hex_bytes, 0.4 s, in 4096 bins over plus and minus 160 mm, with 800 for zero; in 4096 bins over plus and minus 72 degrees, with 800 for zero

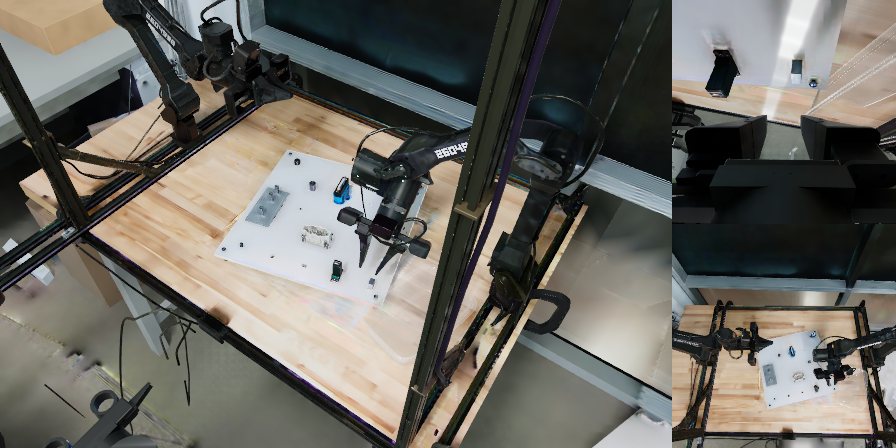R 67 804 619, -36 77 -53, 90 13 -43, 30. Camera 903, 0 74 67, 100 0 0

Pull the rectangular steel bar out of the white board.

84E82287B7557A980FA10
